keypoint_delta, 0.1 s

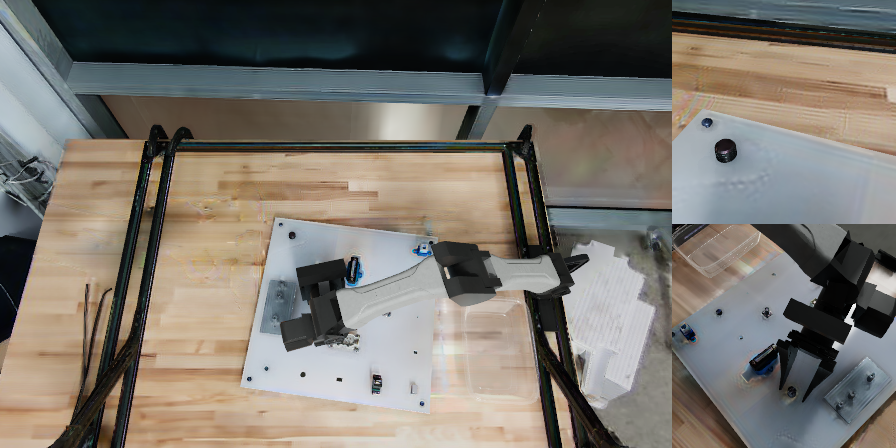R -36 999 338, -20 34 92, 98 0 21, 43. Camera 1040, 0 91 41, 100 0 0

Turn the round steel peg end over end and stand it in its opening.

R500500500543500509460500491
